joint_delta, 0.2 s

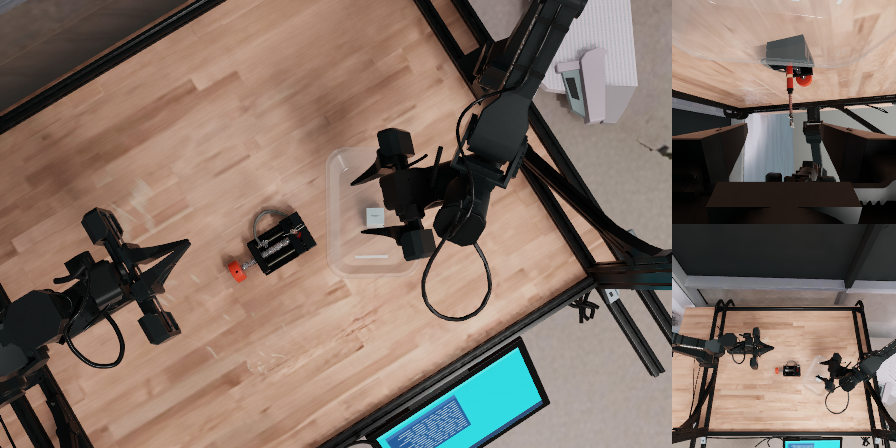R joints 36 69 37 -15 43 38, 307 77 149, 81 -27 -53, 33 94 2, 68. Camera 400 152 1180, -4 -7 -100, -86 52 0

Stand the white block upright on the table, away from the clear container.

R543550530408513619499
